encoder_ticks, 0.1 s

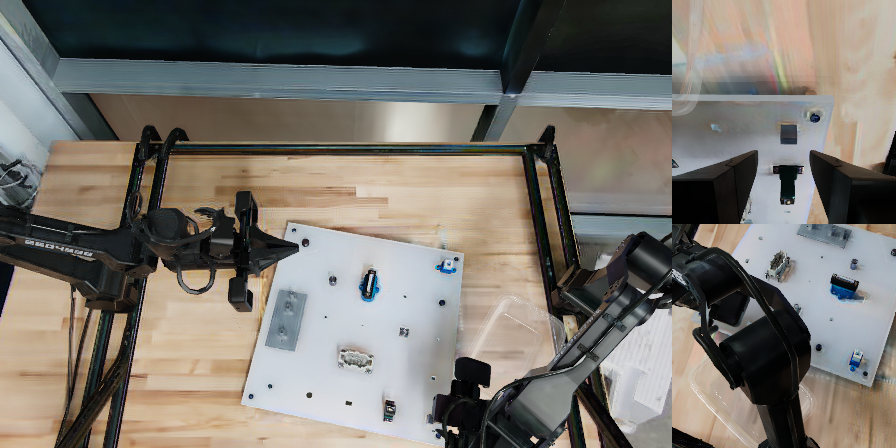R joints 49 102 70 -46 21 57, 285 231 82, 40 -9 -91, 19 98 -1, 41. Camera 471 302 1025, 0 -42 -91, -100 -1 0
2602,3204,2843,1525,2291,2698,41

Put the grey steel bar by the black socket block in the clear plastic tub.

2606,3209,2847,1525,2293,2698,40
